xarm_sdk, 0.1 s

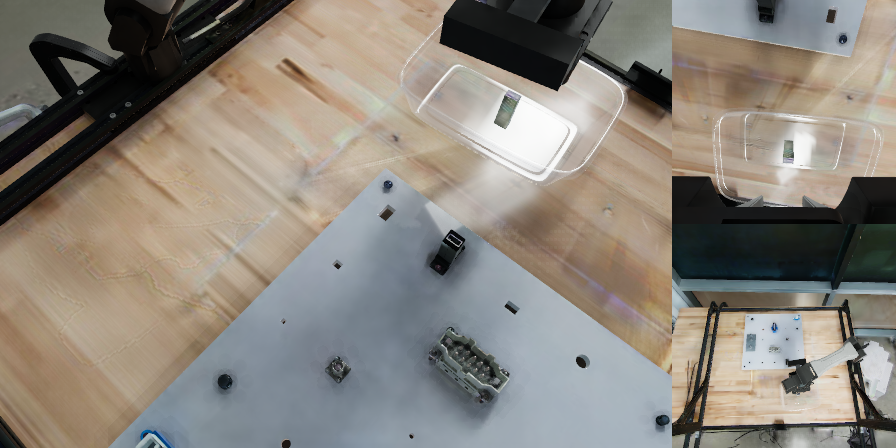R 359 209 130, 5 -2 -100, -98 -17 -5, 38. Camera 481 -209 537, -30 33 -89, 74 67 -1
arm.set_servo_cartesian([359.4, 209.4, 129.7, -177.3, -1.6, -80.5])
arm.set_gripper_position(441)

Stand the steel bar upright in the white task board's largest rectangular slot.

arm.set_servo_cartesian([355.2, 214.5, 114.2, -180.8, -0.6, -82.4])
arm.set_gripper_position(436)
